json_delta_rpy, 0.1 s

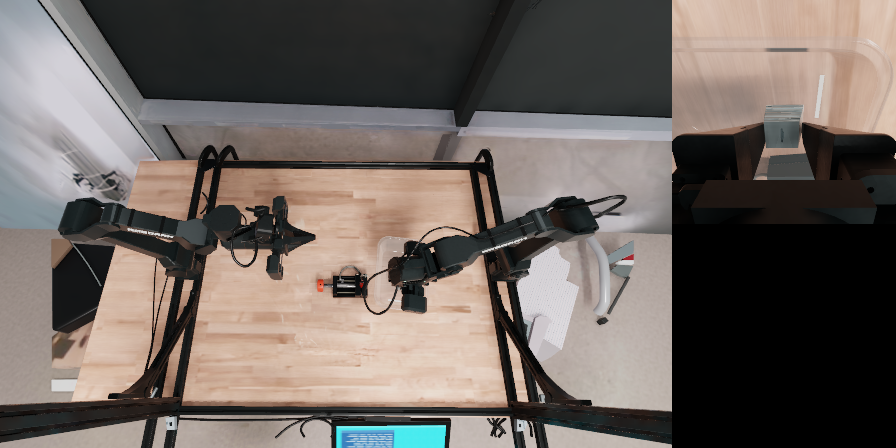R 294 49 63, 25 -3 -97, 11 99 0, 29. Camera 485 321 1042, 0 -42 -91, -100 -1 1

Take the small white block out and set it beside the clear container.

{"arm": {"position": {"x": 1.1, "y": 9.5, "z": 10.8}, "grip": 0.00}}
